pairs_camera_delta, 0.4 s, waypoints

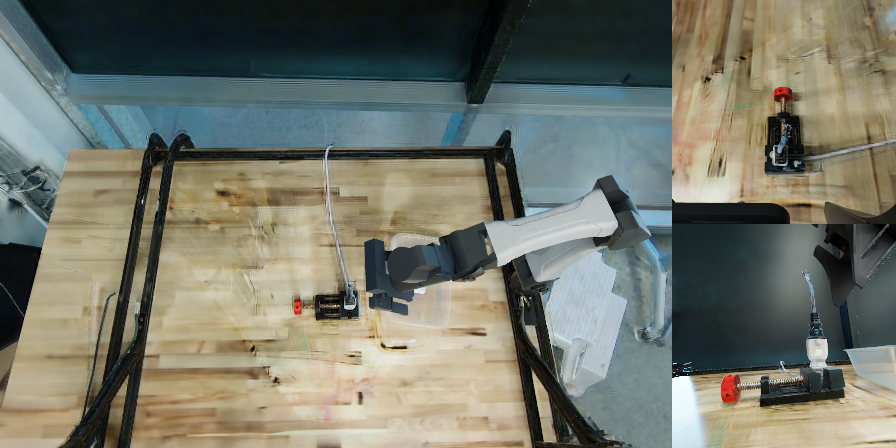R 90 139 944, -67 30 68, -1 -92 39, 69. Camera 1064, 2 -41 -91

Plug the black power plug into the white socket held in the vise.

position x=+6 y=-10 z=-34 rotation rx=-0.7 ry=-2.9 rz=+2.1 grip=+5
